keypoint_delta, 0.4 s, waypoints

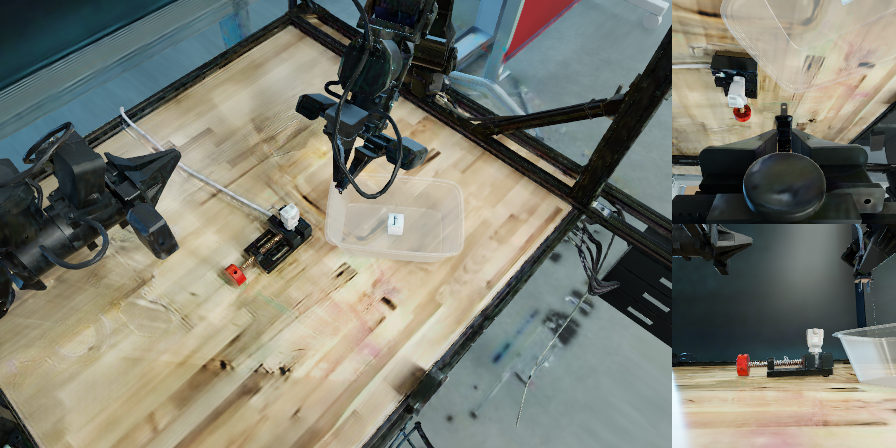R 7 593 465, -34 82 -47, 81 0 -59, 12. Camera 747, 0 84 54, 100 1 0

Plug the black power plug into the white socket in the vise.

R441512491499500504476500515
